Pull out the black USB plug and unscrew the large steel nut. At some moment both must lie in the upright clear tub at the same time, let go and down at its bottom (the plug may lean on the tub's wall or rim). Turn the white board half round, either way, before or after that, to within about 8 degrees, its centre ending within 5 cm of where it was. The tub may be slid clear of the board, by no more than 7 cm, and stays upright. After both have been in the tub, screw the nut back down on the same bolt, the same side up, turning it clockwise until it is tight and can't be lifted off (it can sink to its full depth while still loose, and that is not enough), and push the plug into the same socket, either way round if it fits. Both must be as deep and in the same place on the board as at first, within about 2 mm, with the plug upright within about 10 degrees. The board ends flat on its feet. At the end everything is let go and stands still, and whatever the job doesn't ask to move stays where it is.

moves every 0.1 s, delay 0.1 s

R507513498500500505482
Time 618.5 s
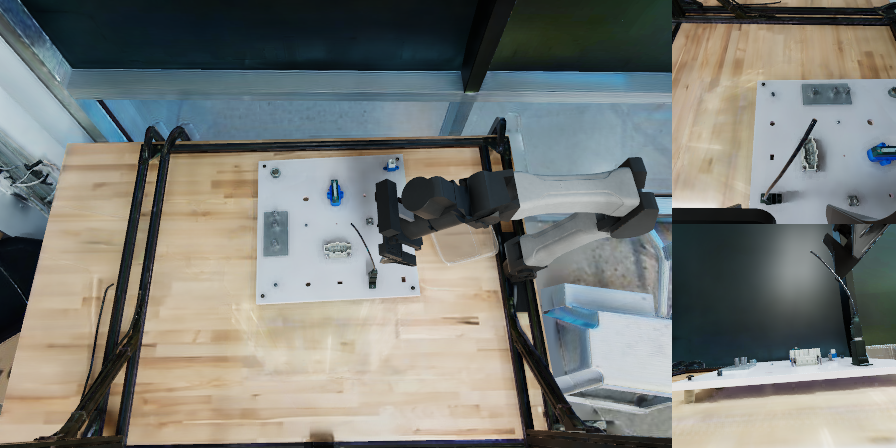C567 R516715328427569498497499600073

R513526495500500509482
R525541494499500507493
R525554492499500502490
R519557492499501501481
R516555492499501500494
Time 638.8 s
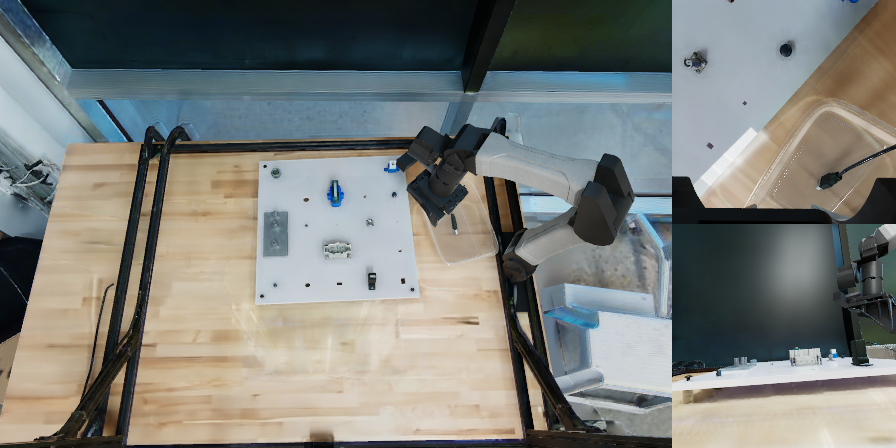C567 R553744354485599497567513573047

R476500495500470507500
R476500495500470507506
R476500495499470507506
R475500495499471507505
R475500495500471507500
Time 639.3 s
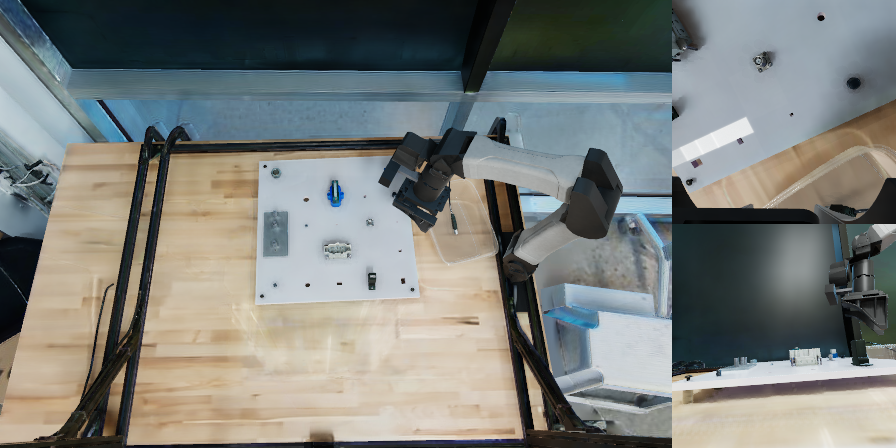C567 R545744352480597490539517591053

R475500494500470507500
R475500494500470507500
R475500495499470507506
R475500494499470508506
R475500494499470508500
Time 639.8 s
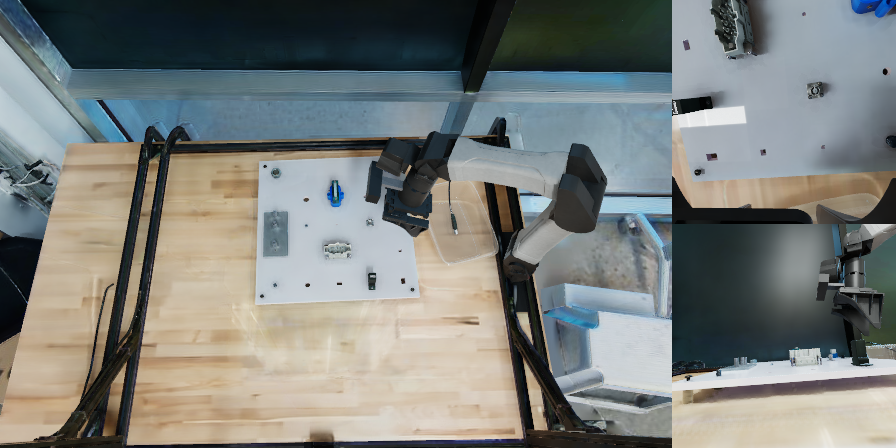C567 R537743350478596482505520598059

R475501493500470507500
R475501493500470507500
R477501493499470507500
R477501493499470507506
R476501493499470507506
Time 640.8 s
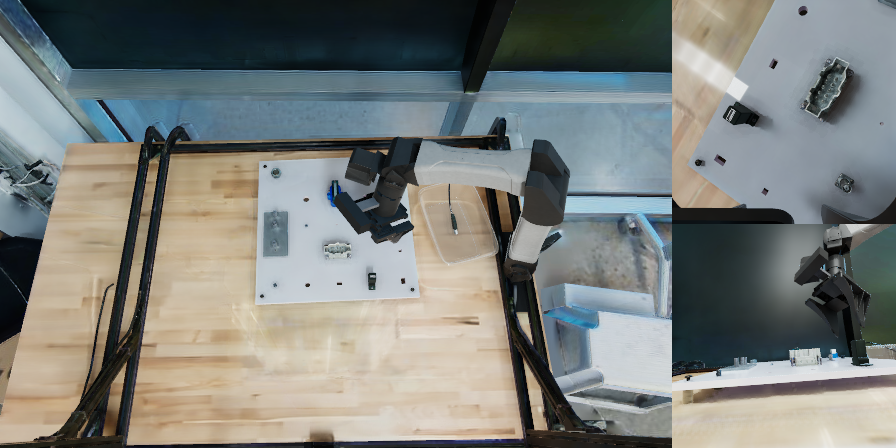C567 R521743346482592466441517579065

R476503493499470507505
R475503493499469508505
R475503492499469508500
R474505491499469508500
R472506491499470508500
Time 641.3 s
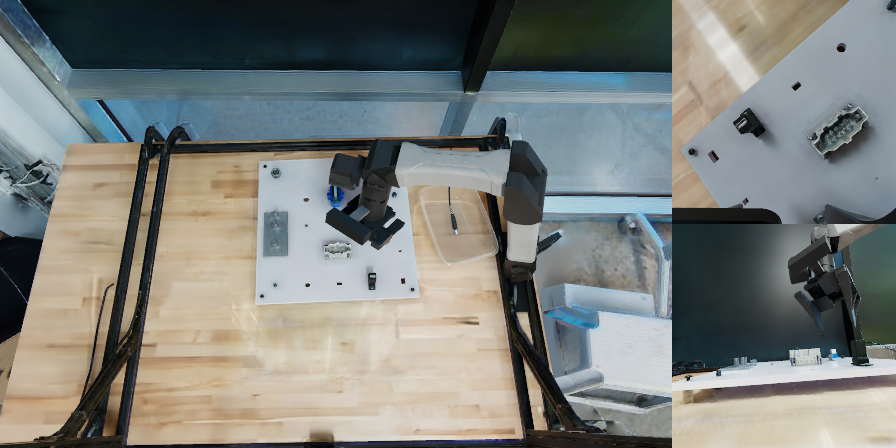C567 R513742344488591460417513554071

R471509490499470508500
R470511490499470508500
R471513490499471508500
R473513490499474507500
R477512491499477506500
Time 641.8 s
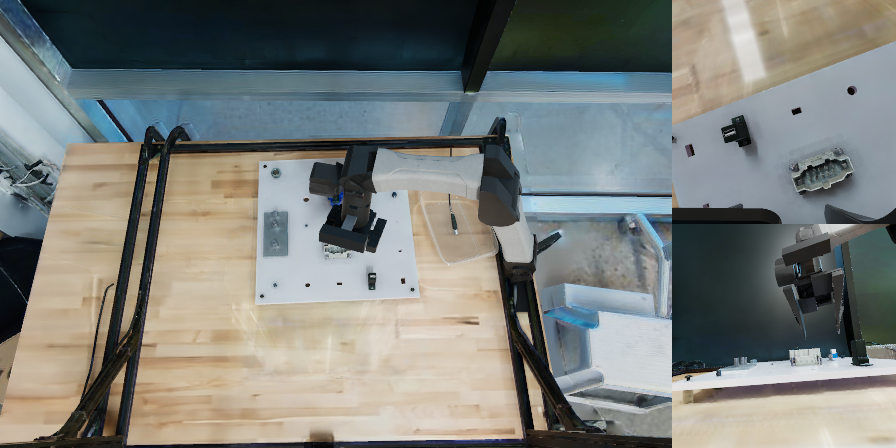C567 R503745341494590457403506525071

R484509493499484504500
R486508494499486504500
R487508494499488503500
R486508493499488503500
R488509492499488502500
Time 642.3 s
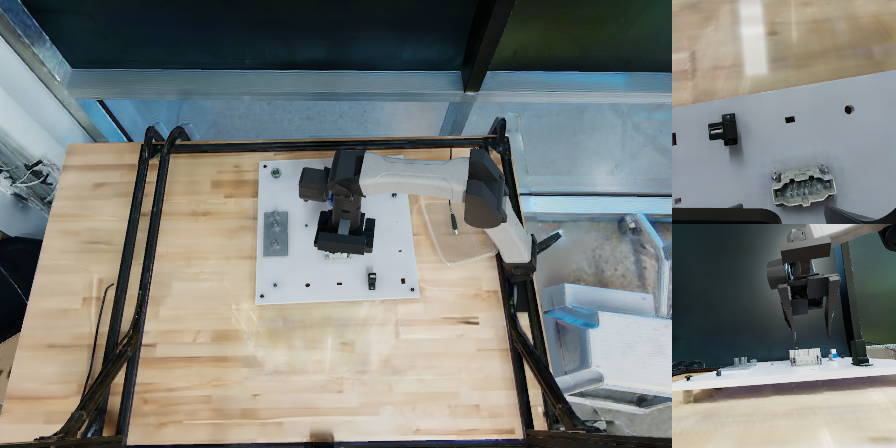C567 R498746340497590456401501510071

R488510492499488502500
R488510493499488502500
R490509494499490502500
R492508495499493501500
R495507495499495501500
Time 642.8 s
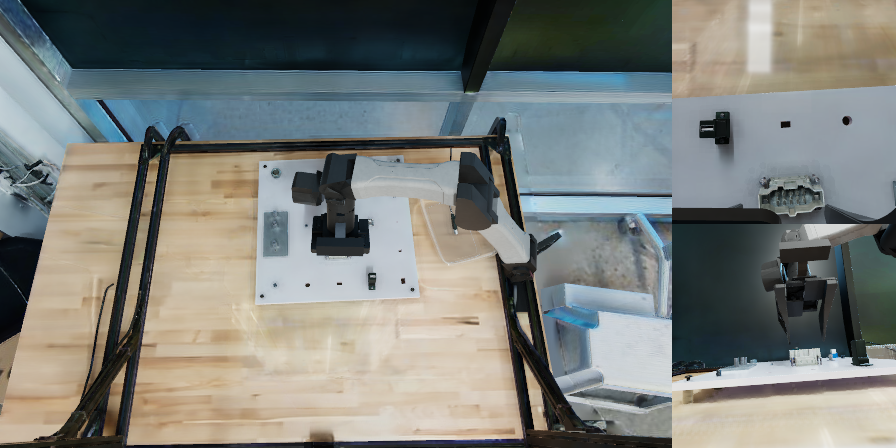C567 R495747339499590456400500501071

R495506495499496500500
R497507495499496500500
R496507495499496500500
R498506495499497500500
R498504497
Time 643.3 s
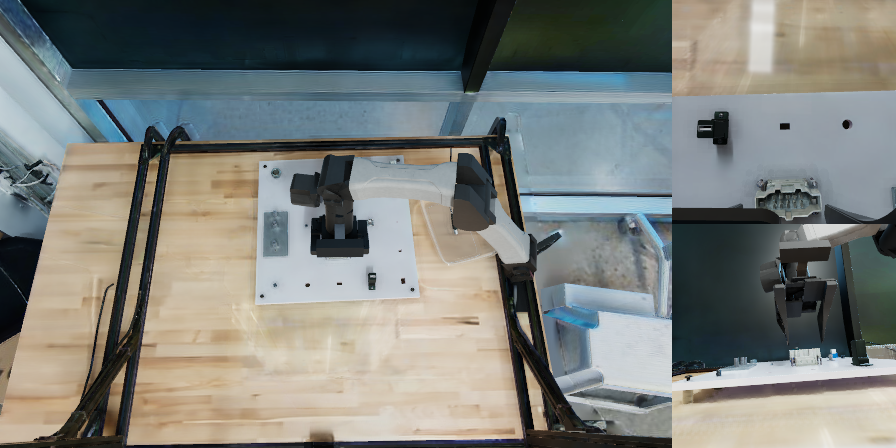C567 R495749338501589455400500498071

hold
hold
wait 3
R500503500
R500506500500499500500
R500510499
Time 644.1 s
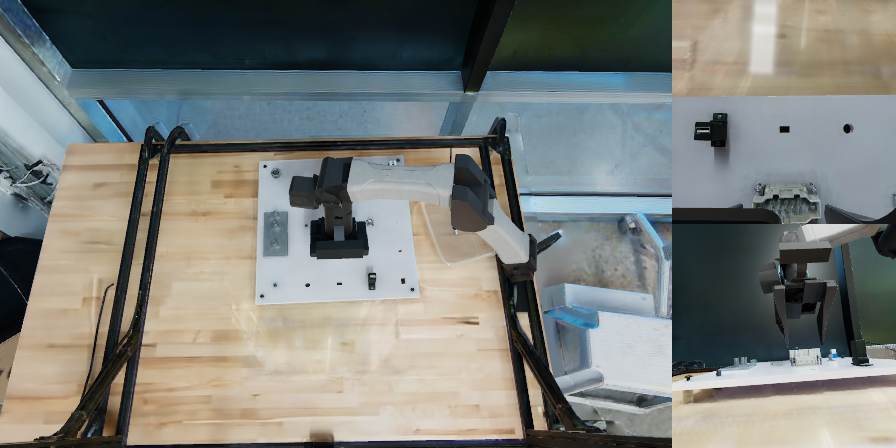C567 R494749338500589455400499497071

R502514499
R504518499
R507521498499500497500
R509521498499500496500
R509524498499500495500
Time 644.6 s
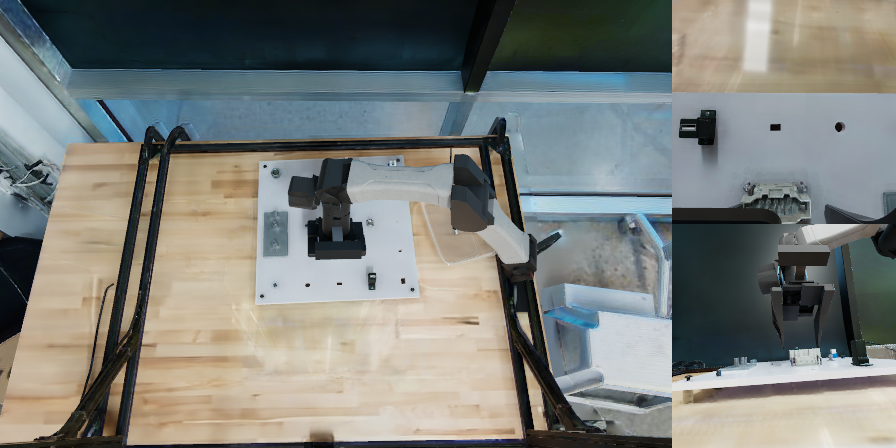C567 R492750338497589455400495496071

R509527498499500495500
R509530498499500495500
R509533498499499494500
R509533498499499493500
R509533498499499493500
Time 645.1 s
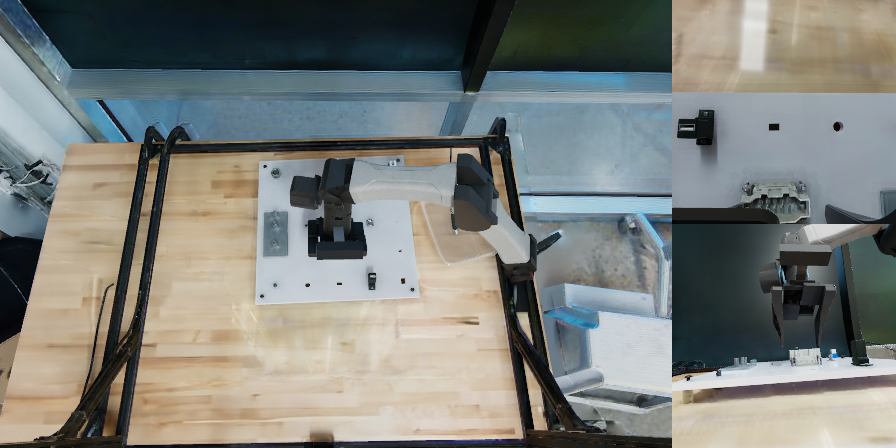C567 R492750338496590456400494497072

R509533498499499493500
R509533498499499493500
R509533498499499493500
R509533498499499493500
R509533498499499493500
R509533498499499493500
R509533498499499493500
R509533498499499493500
R509533498499499493500
R509533498499499493500
R509533498499499493500
R509533498499499493500
R500500500500500500500
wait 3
R502500499500500498500
R504500499499499497500
R507499498499499495500
R508498498499499495500
R505497499499500497500
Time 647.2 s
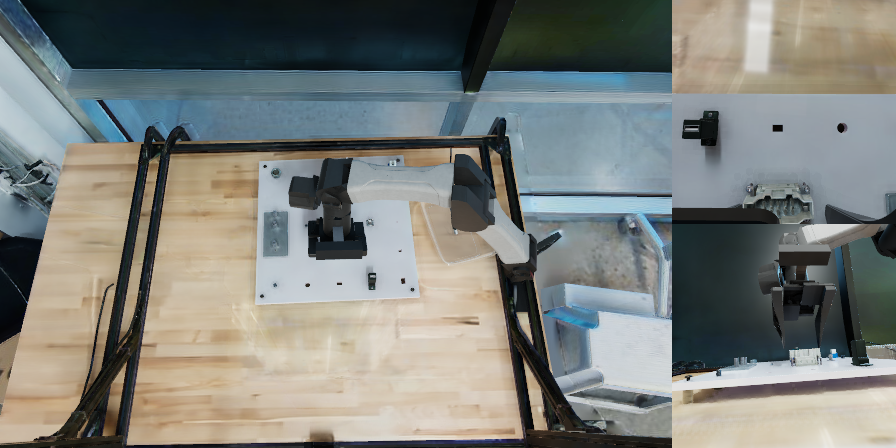C567 R493750338500589455400498496072

R502497499
R502498500
R502499500
R502499500
R502499500
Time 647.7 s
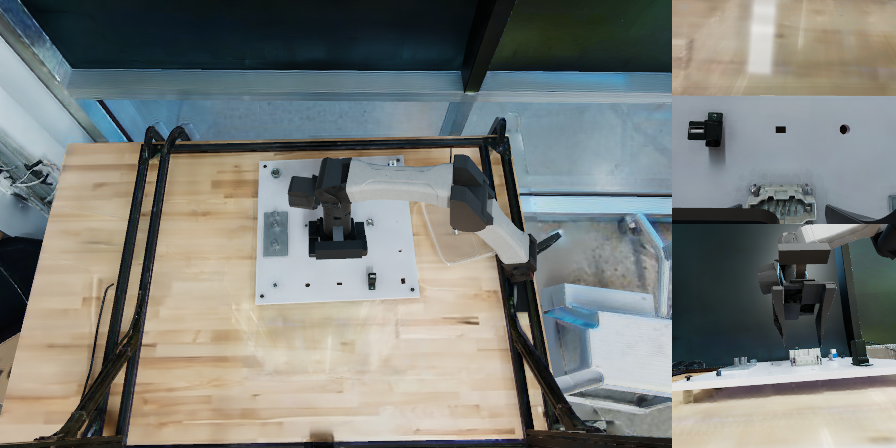C567 R493750338500589454400498496072

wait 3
R503501500
R505503500
R507506500
R508508500
R508508500
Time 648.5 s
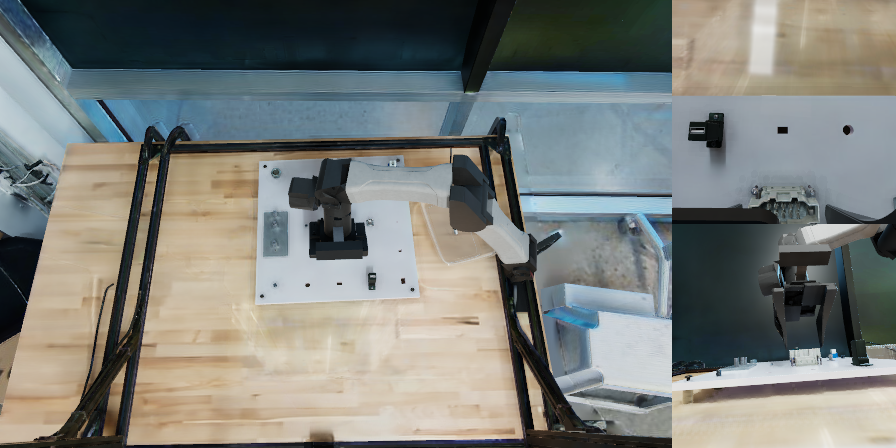C567 R494752338501589454400499496072

R506507500
R505507500
R505507500
R505508500
R506508500
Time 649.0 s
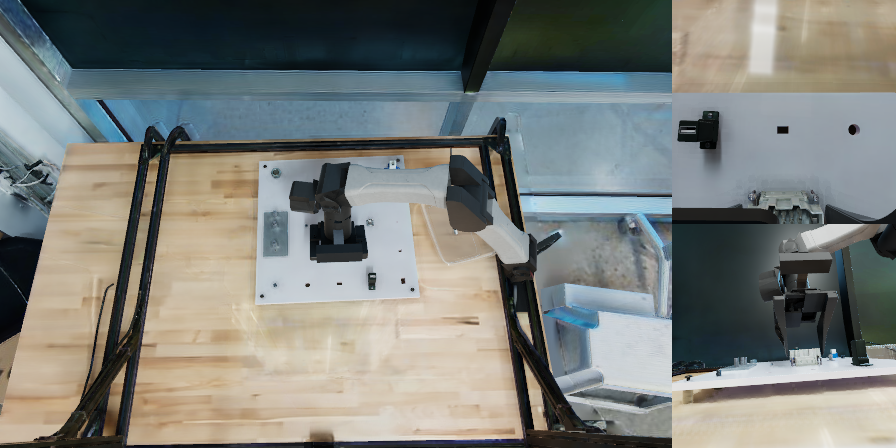C567 R494755338501589454400499496072

R505509500
R505510500
R505511500
R507509500
R508508500
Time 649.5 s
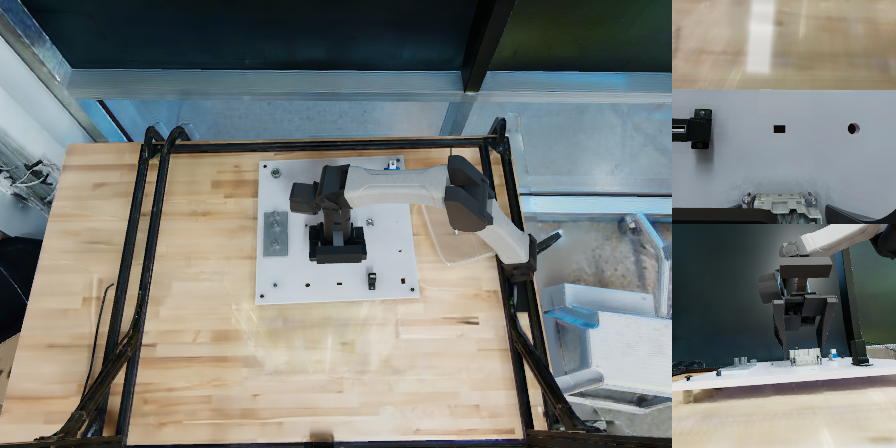C567 R493757338499589454400497496072

R507507500
R507506500
R507506500
R505505500
R503501501
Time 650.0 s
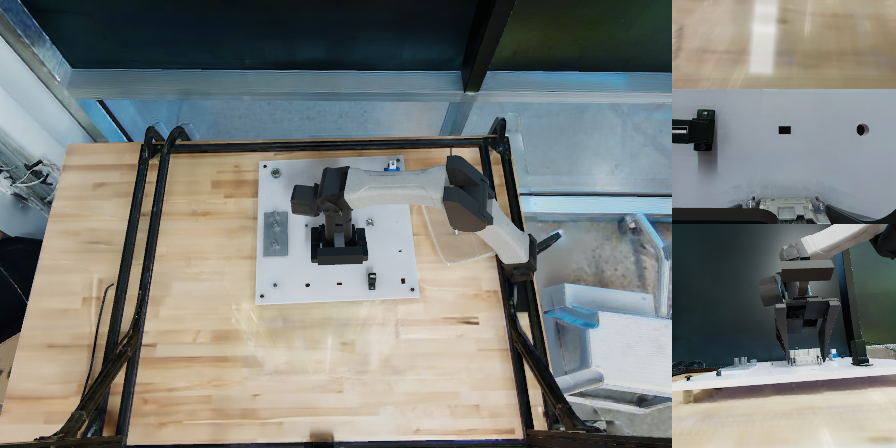C567 R495759338502589454400500496072

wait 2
R500498501
R500498500
R500498500
R500498500
R500498500
R500498500
R500498500
R500498501501500500460
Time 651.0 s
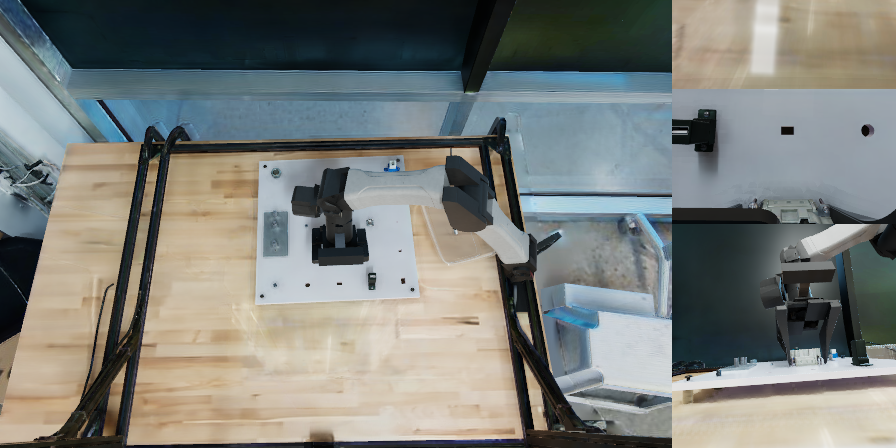C567 R495759338502589454400500496072

R500498500501500500460
R501498501501500499460
R501498501501500499460
R501498501501500500460
R500498501
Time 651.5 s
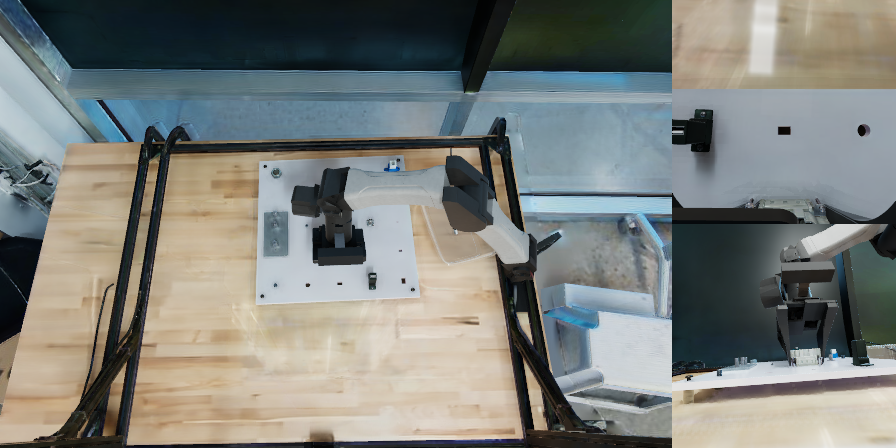C567 R494759338501589454400499496062

R501498501
R501499501
R500498501
R500498501
R500499501
R500499501
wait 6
R496488500498500502490
R491477499496500504490
R485467496494500507490
R474458491492501511490
R466461487491502513490
R464467484491502513490
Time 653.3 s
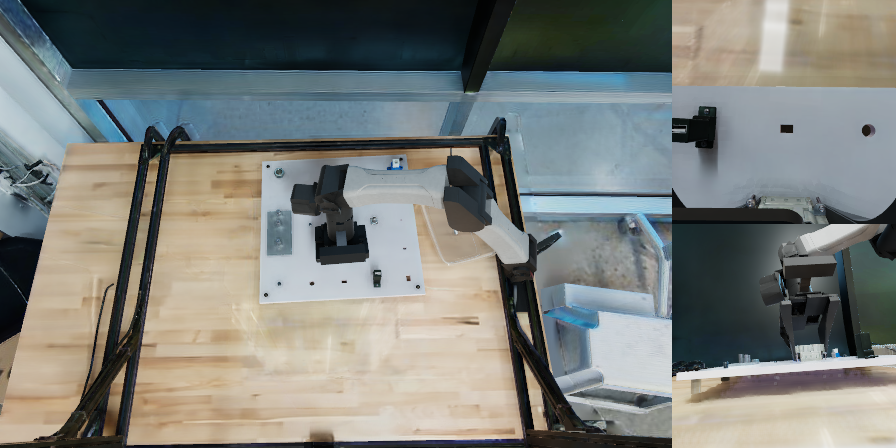C567 R496754338505589455400503493060

R462474483491505513490
R461477481491507512490
R459475477491510512490
R455473475491513512490
R453470474490517512490
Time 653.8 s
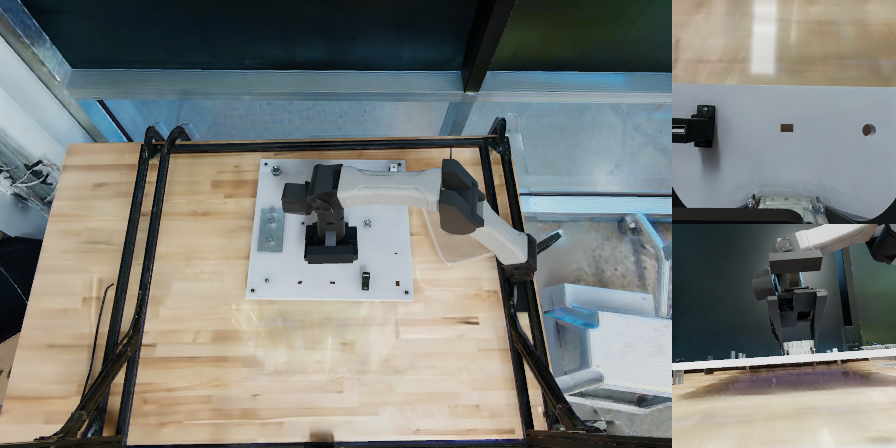C567 R489754336501589455400502502060

R451468474489520513490
R451466475489523512490
R451464476488524512490
R452461476488525513490
R453459477488526513490
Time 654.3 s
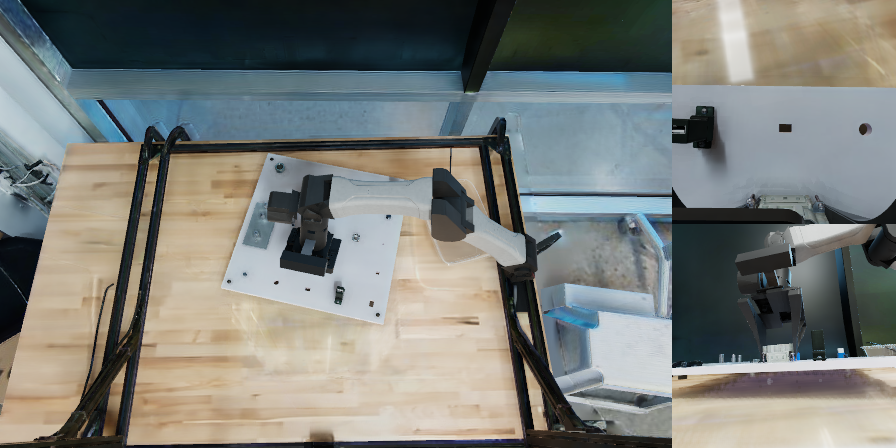C567 R478755333487589457404499527060

R456458478489526512490
R457457480489525512490
R460457483490525512490
R461458485490526513490
R463458489491526513490
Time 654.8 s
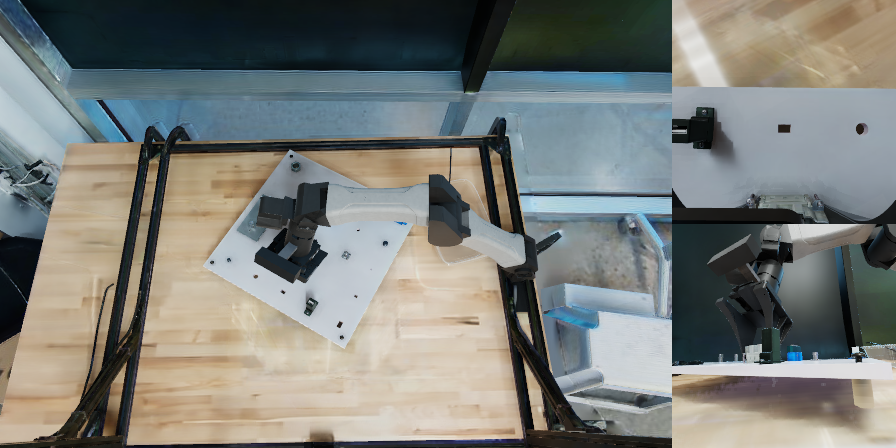C567 R469754330472588461416498554061

R465458492491526512490
R469459496492525512490
R469458499492525512490
R470458502492526512490
R471459504493526512490
